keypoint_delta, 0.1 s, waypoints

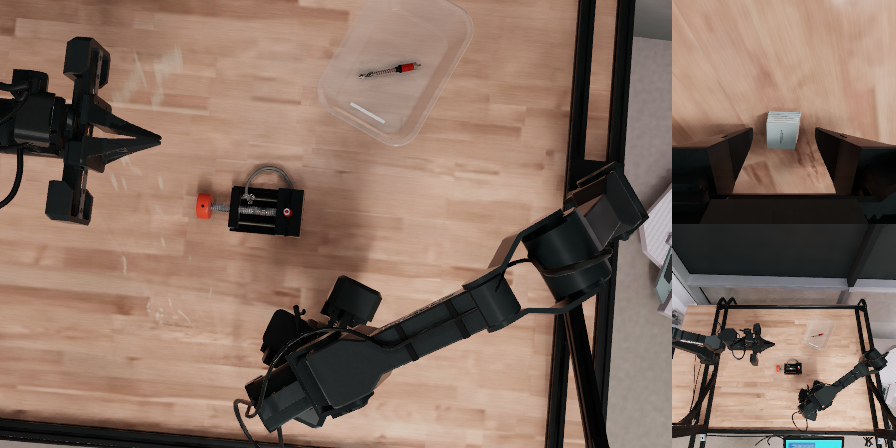R -16 1032 -84, -10 99 5, -43 0 -90, 59. Camera 1054, 0 100 8, 100 0 0

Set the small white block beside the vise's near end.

R499502500502501504499501496
